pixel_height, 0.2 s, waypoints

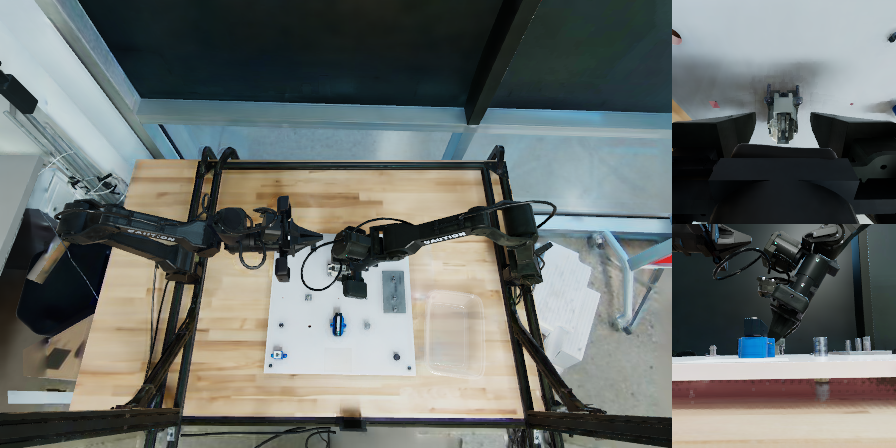R 10 992 325, -51 86 1, -2 1 -100, 56. Camera 1046, 0 91 42, 100 0 0

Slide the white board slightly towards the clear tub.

R341270050500500501495
